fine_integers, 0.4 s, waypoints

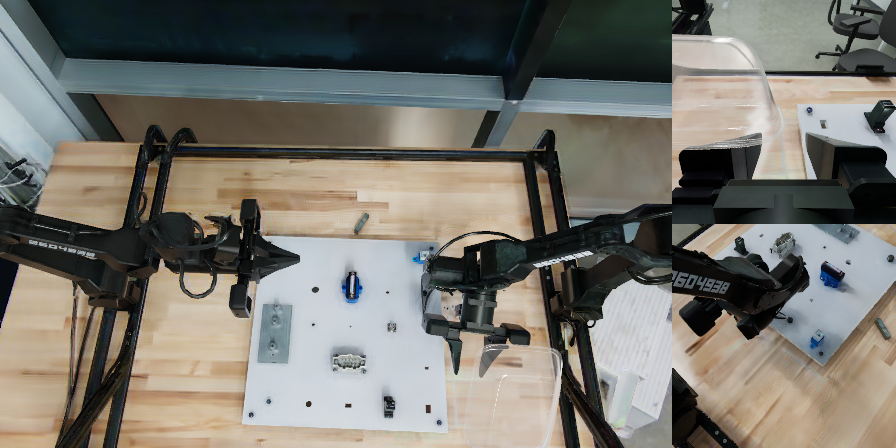R 228 141 89, 10 87 -48, 99 -8 7, 41. Camera 466 293 1034, 1 -42 -91, -100 -3 0
22752,14129,8887,-16217,-15639,-10350,4122

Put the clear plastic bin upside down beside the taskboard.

22209,10661,7453,-19551,-14801,-8462,4628
